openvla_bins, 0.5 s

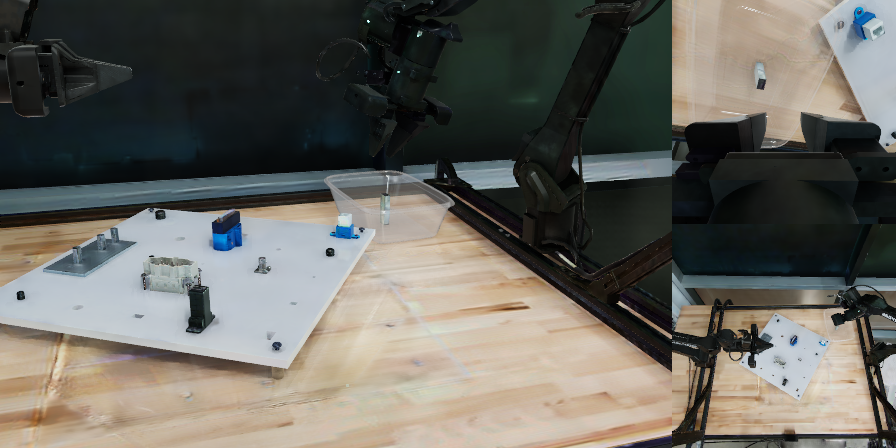R 73 -116 985, -33 85 41, -76 2 -65, 32. Camera 348, 0 -94 -33

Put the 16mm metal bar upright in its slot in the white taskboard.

134 147 148 112 163 105 102
